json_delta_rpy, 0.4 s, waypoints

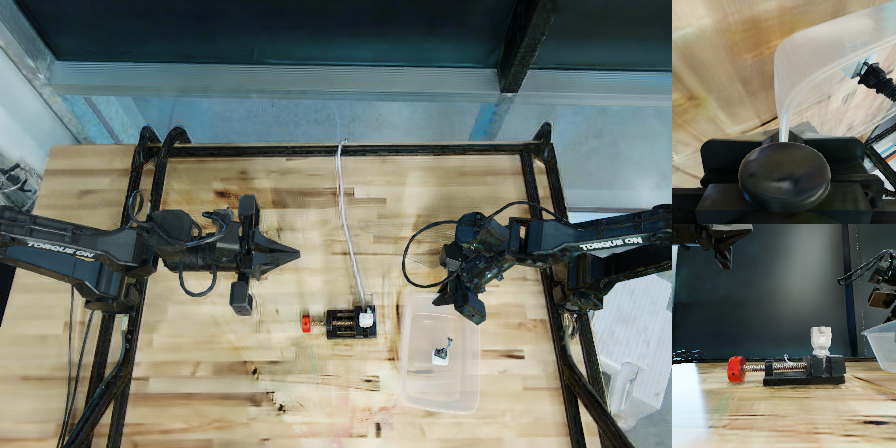R 274 15 62, 63 32 -71, 10 87 48, 4. Camera 469 297 1031, 1 -42 -91, -100 0 -1

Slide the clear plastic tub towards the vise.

{"arm": {"position": {"x": 5.1, "y": -93.8, "z": 0.3}, "rotation": {"roll": -0.1, "pitch": 0.1, "yaw": 4.0}, "grip": 0.00}}
